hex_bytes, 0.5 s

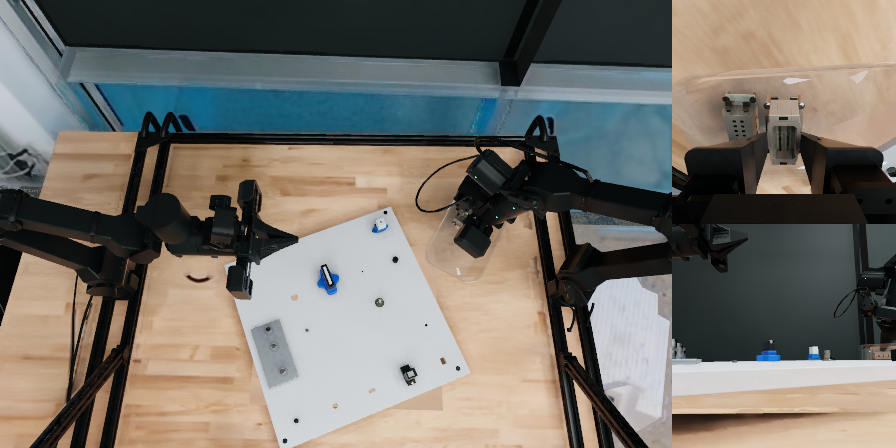R 277 951 440, -26 95 17, -55 0 -84, 27. Camera 1014, -1 91 42, 100 1 0

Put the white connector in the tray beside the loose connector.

83D8038B6800800800D21
